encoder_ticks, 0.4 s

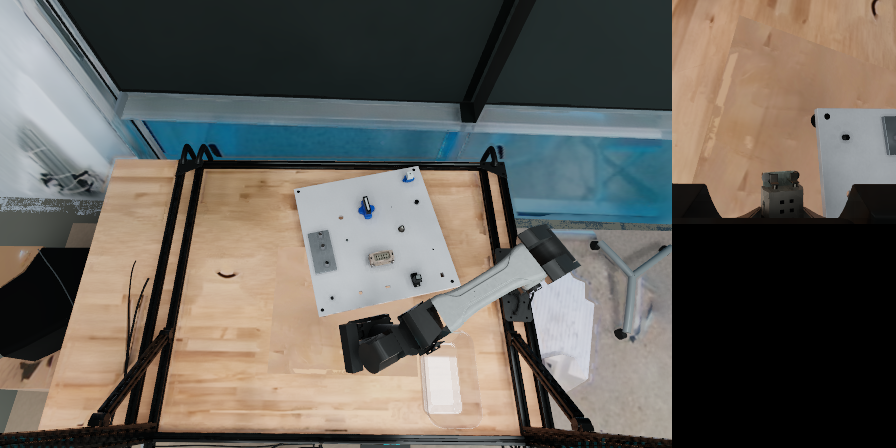R joints 29 109 82 -38 23 9, 389 149 95, 54 -15 -83, 17 -94 28, 32. Camera 464 311 1047, 1 -42 -91, -100 -2 0
2380,3284,2986,1612,2309,2153,32

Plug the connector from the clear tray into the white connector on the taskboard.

2278,3154,2950,1514,2285,2034,0
